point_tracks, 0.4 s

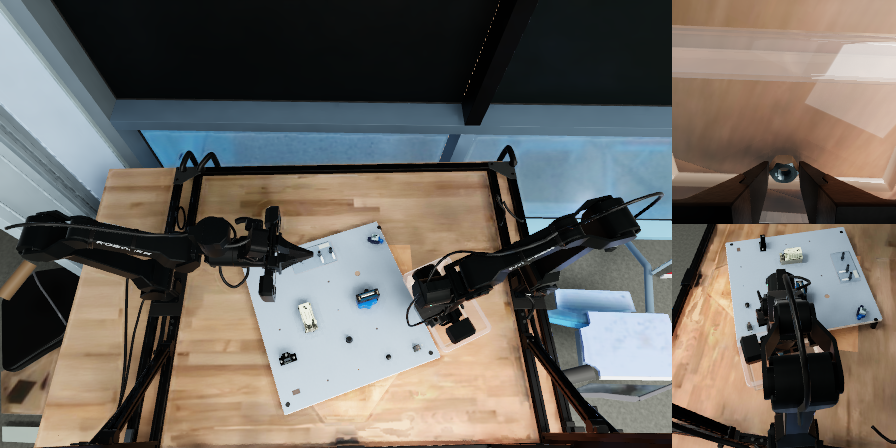R 239 219 1041, -18 51 84, 44 81 -39, 21. Camera 1047, 0 -44 -90
0: (452.4, 294.4, 0.940)
1: (428.0, 304.7, 1.049)
2: (436.8, 319.5, 1.033)

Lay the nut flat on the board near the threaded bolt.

0: (454.5, 291.5, 0.920)
1: (430.9, 304.7, 1.026)
2: (436.9, 314.7, 1.016)
